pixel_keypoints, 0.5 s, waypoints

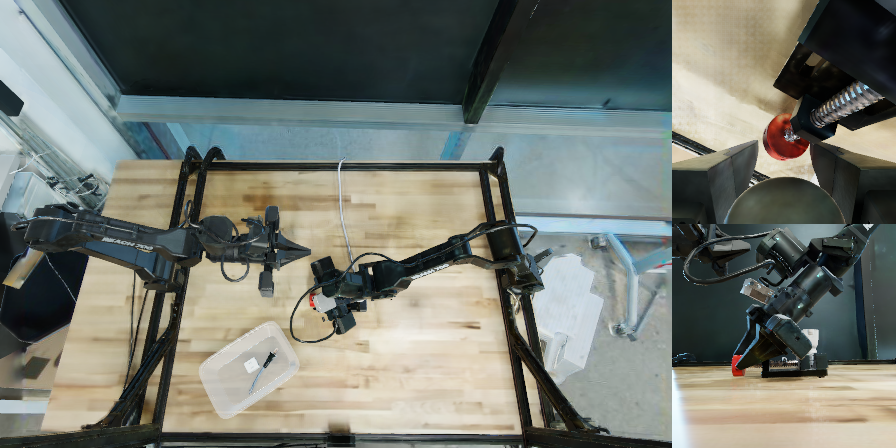R -55 195 1008, -70 29 66, 35 93 -4, 41. Camera 1029, 0 -42 -91

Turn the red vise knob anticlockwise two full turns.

R512599504481599514478624492
